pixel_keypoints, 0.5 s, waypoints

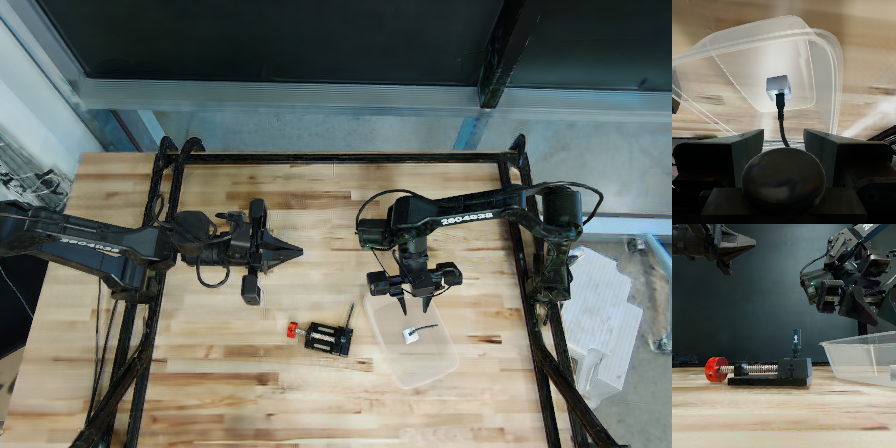R 165 178 947, 10 92 38, 99 -13 5, 38. Camera 1028, 0 -43 -90

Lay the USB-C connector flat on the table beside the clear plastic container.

R576586523567661521590657520
